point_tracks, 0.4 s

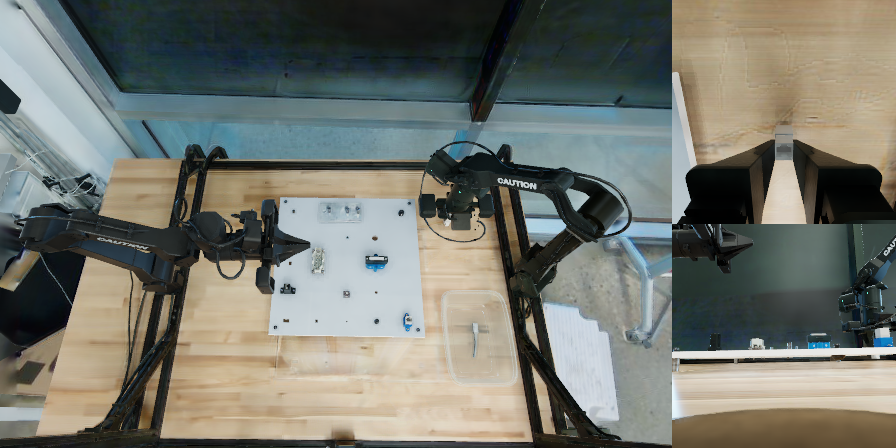R 309 -19 1104, 0 42 91, 100 0 -1, 15. Camera 1031, 0 -43 -91
0: (460.7, 196.1, 0.995)
1: (442.2, 217.2, 1.104)
2: (455.0, 217.2, 1.104)

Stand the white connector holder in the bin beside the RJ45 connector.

0: (465.6, 207.1, 0.933)
1: (448.1, 228.5, 1.042)
2: (455.9, 228.5, 1.042)
